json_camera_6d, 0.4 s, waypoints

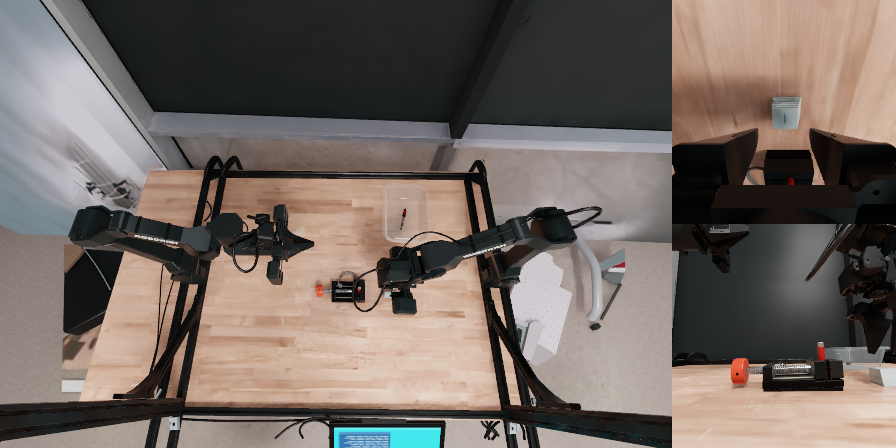R 165 183 1013, -27 42 87, -2 90 -44, 48. Camera 1046, 0 -44 -90
{"arm": {"position": [0.165, 0.183, 1.013], "rotation": [0.963, 0.134, 0.235, -0.019, 0.899, -0.437], "gripper": 0.048}}

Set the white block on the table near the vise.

{"arm": {"position": [0.205, 0.125, 0.964], "rotation": [0.926, 0.181, 0.331, -0.021, 0.900, -0.434], "gripper": 0.048}}
